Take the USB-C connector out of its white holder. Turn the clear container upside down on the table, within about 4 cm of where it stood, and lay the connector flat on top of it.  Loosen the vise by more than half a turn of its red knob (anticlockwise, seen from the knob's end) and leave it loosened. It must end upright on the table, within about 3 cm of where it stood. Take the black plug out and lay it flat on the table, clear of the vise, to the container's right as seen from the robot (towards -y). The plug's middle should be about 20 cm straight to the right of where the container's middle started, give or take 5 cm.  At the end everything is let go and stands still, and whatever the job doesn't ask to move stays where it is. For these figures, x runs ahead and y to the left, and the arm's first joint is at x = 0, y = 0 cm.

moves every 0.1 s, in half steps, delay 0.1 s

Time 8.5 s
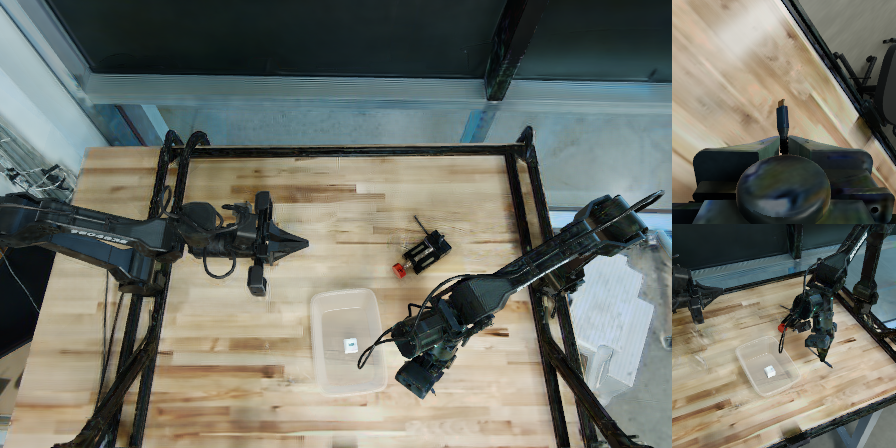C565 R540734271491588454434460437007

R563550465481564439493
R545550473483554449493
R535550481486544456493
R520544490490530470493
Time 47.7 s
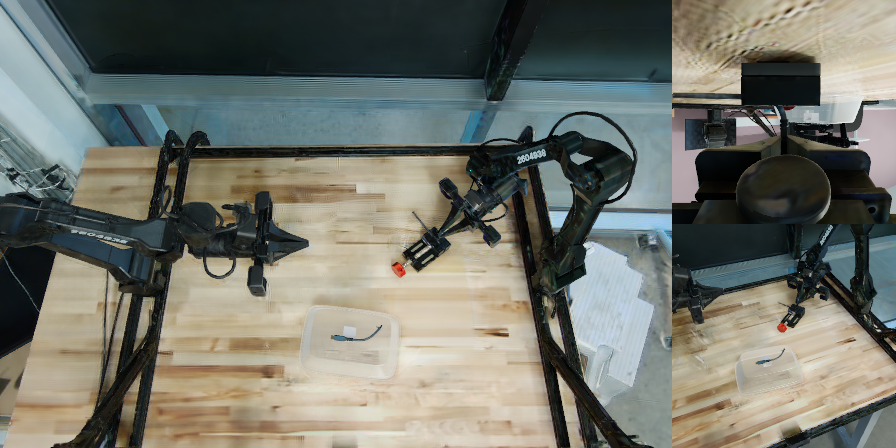C565 R558738350421534449556504417005

R477462492520490485495
R457480485532484474495
R425506475544480464495
R403522469550478460495
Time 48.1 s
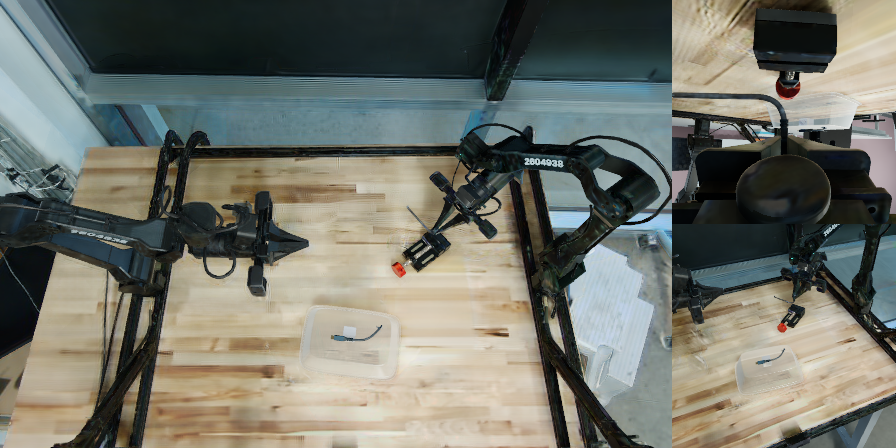C565 R552732348432552449564509424005

R391532461554476458495
R388534465556474457495
R389534462553474456495
R389532462553474456495
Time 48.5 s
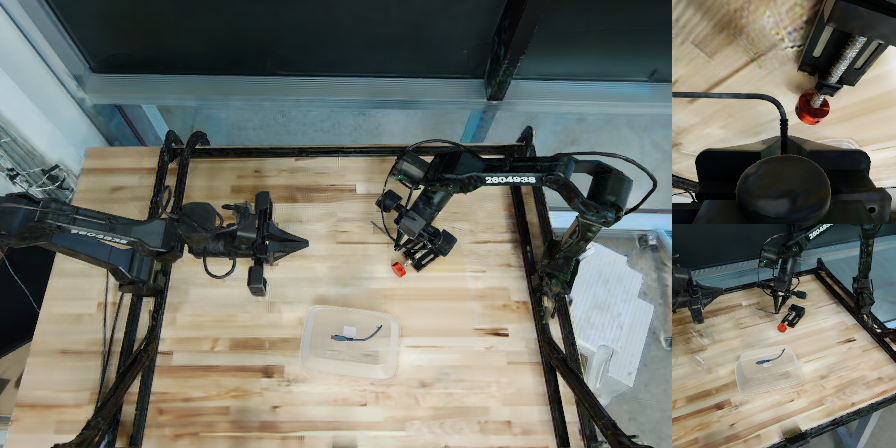C565 R531739341461585465580513442005

R407534469550476460495
R425534475546478464495
R453538487534486473495
R473542492525488481495
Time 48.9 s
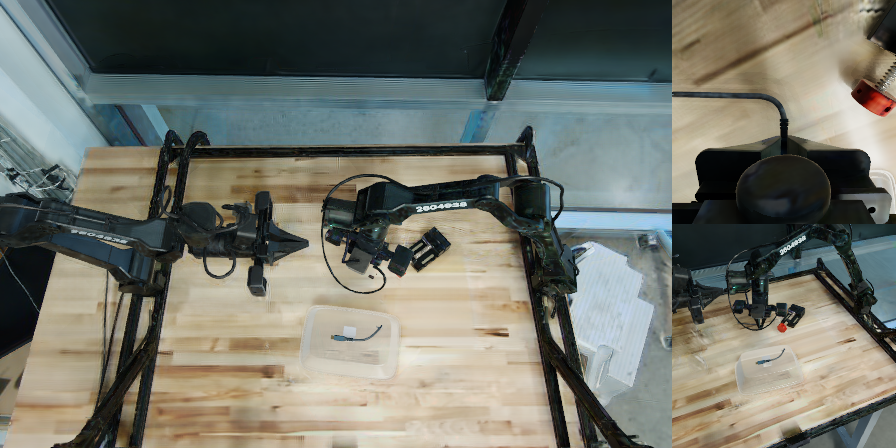C565 R515747336491599492592505460005

R489540500513494490495
R496536500
R500520500499500498525
R502508499499500498525
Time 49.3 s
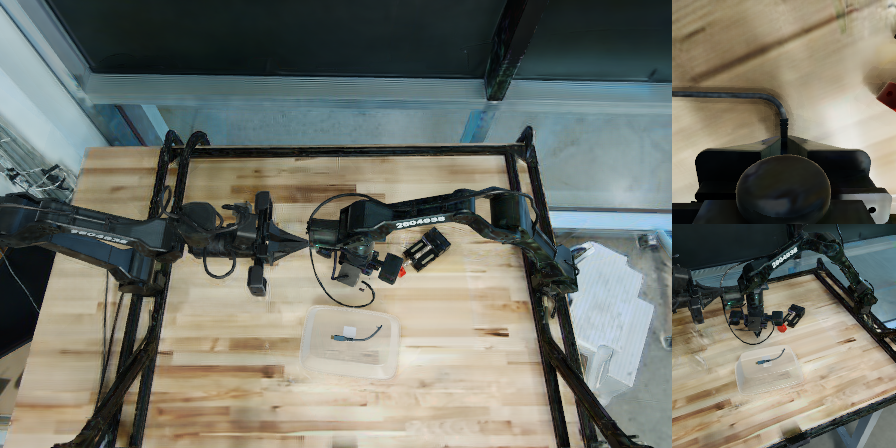C565 R513754335498600500593502464008

R502506499499500498519
hold
hold
hold
